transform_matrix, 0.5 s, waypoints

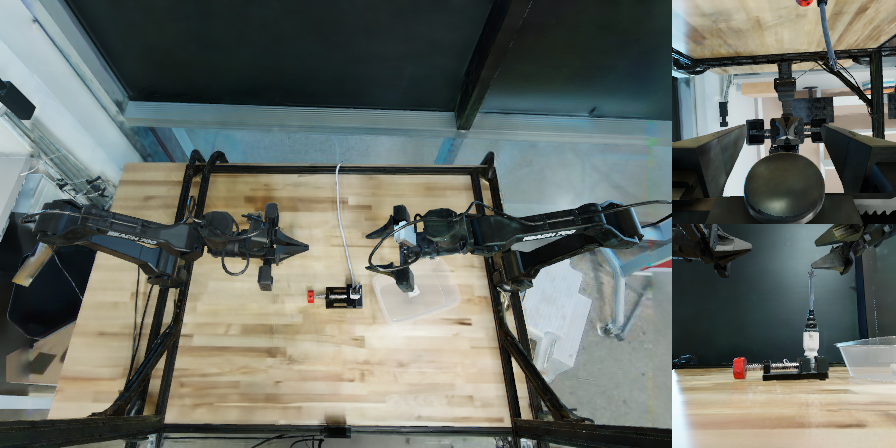R 391 6 244, 91 -1 -40, 3 100 5, 72. Camera 468 315 1034, 0 -43 -90, -100 -1 0
matrix: -0.403 0.031 0.915 0.391 0.059 0.998 -0.007 0.006 -0.913 0.051 -0.404 0.244; gripper: 0.072

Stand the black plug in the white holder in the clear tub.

matrix: -0.722 0.040 0.691 0.405 0.047 0.999 -0.009 0.032 -0.690 0.026 -0.723 0.232; gripper: 0.062
